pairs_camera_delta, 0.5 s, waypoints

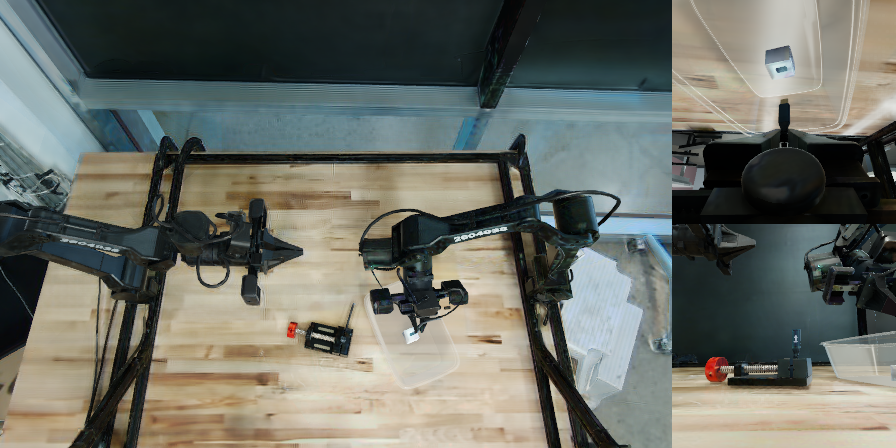R 170 211 925, 9 92 38, 99 -11 4, 8. Camera 1028, 0 -43 -90

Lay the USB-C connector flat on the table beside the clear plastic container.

position x=+10 y=+60 z=-39 rotation rx=+22.3 ry=+17.7 rz=+16.6 grip=-6
